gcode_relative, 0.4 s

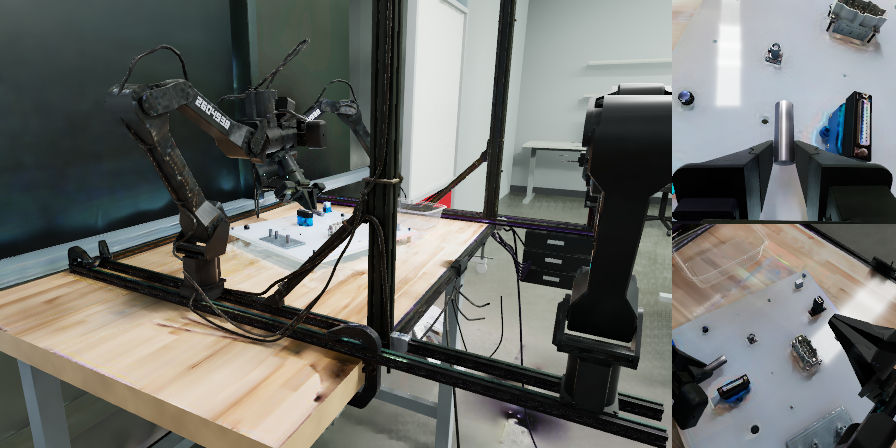R 365 -96 61, 19 65 -73, 98 -12 15, 16. Camera 1508 627 375, -84 -47 -26, -49 87 0

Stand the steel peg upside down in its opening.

G91 G1 X45.0 Y36.1 Z36.1 A-25.9 B-13.5 C23.7 S0.0
